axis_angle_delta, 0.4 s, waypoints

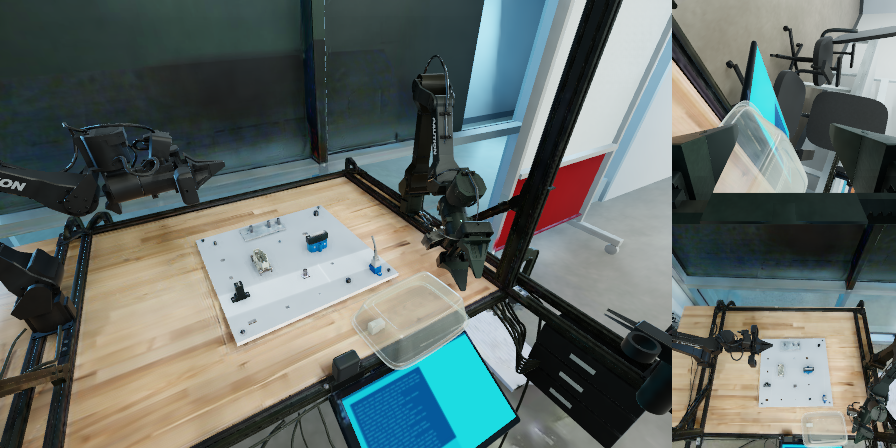R 154 357 80, 39 78 -49, 23 43 87, 79. Camera 640 670 536, -41 -74 -53, -88 48 0

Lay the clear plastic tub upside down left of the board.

position: 0.5 -1.5 4.5; rotation: -0.83 -0.13 -0.54 0.3; gripper: 8.0
